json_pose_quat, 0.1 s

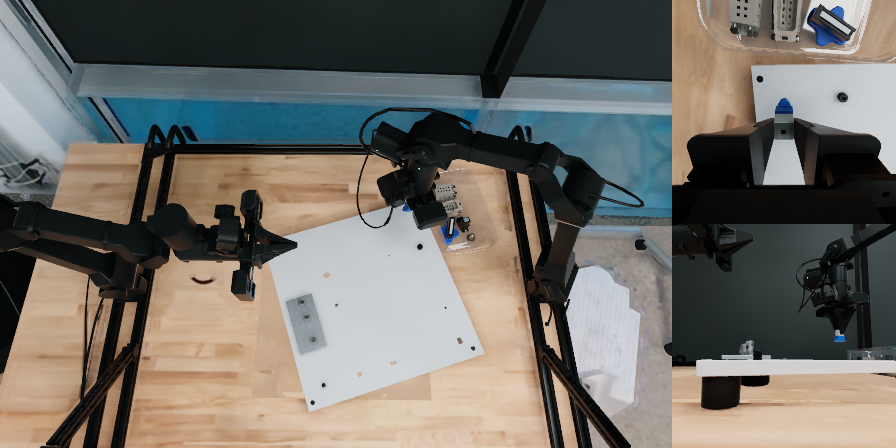R 297 -168 115, -1 0 -100, -30 95 0, 16. Camera 460 311 1030, 1 -42 -91, -100 -1 0
{"arm": {"position": [0.297, -0.168, 0.115], "rotation": [0.004, 0.151, -0.989, 0.000], "gripper": 0.016}}

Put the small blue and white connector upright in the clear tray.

{"arm": {"position": [0.286, -0.162, 0.115], "rotation": [0.004, 0.147, -0.989, 0.000], "gripper": 0.002}}
